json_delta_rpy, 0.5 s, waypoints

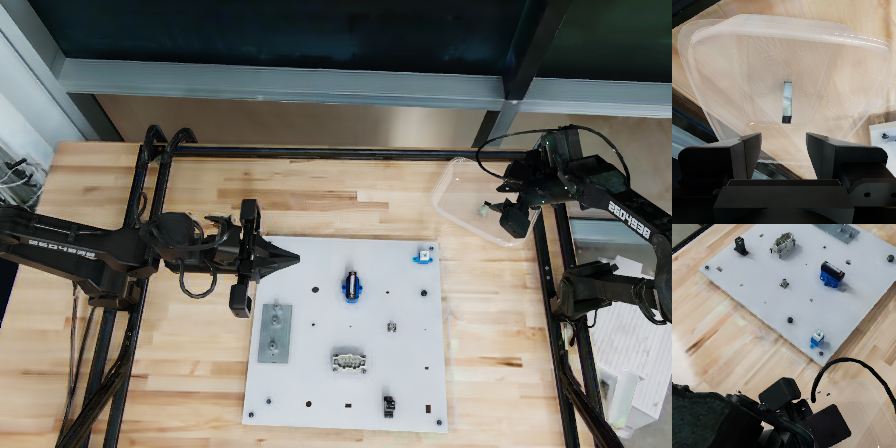R 136 -216 85, 52 -26 -81, 42 91 -3, 42. Camera 466 293 1034, 1 -42 -91, -100 -3 0

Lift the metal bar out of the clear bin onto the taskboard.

{"arm": {"position": {"x": 9.7, "y": -2.1, "z": -39.8}, "rotation": {"roll": 1.1, "pitch": 0.0, "yaw": 2.2}, "grip": 0.52}}
